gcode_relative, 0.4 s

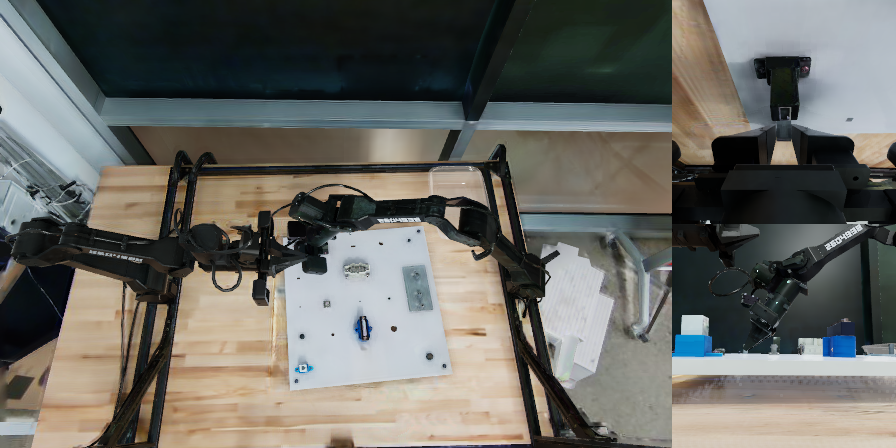R 570 -102 49, 56 5 -83, -8 100 1, 16. Camera 479 293 1059, -1 -42 -91, -100 1 0

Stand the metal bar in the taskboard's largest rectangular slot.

G91 G1 X-0.5 Y0.3 Z-3.9 A0.0 B0.0 C0.0 S0.0
